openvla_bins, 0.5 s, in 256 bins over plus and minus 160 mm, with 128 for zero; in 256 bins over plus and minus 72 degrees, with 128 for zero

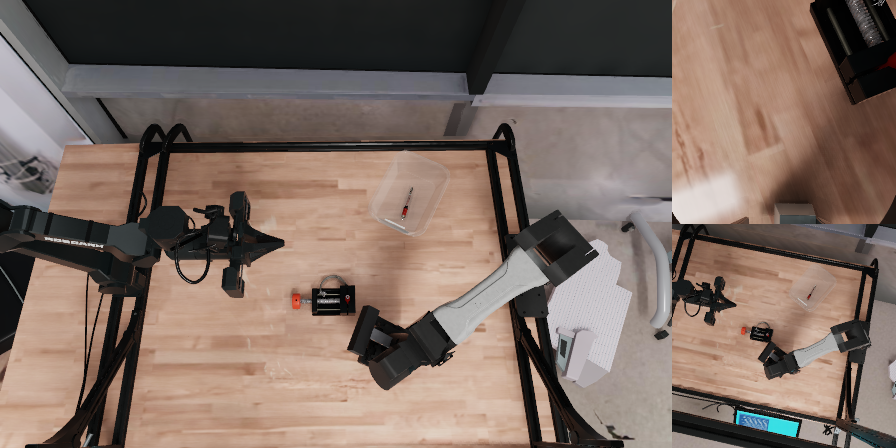R 113 287 1011, -42 22 88, 37 -85 38, 50. Camera 1068, 0 -40 -92

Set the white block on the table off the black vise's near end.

129 128 128 128 128 128 173
